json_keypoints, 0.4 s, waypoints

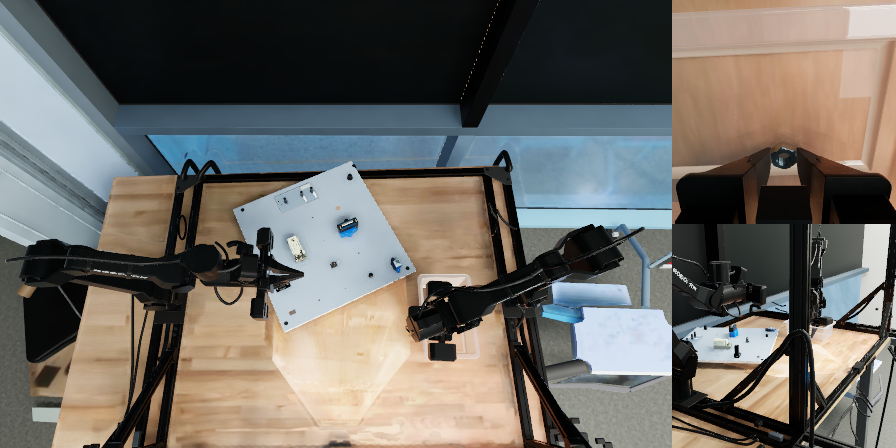R 219 74 15, 10 -1 -99, 5 100 0, 20. Camera 433 229 1079, 3 -38 -92, -100 0 -3
{"arm": {"points": [207.1, 74.7, 134.3, 218.3, 54.1, 15.0, 220.2, 93.8, 14.9]}}

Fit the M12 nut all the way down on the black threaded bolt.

{"arm": {"points": [207.6, 60.7, 222.4, 220.1, 51.4, 103.0, 218.7, 71.3, 103.0]}}
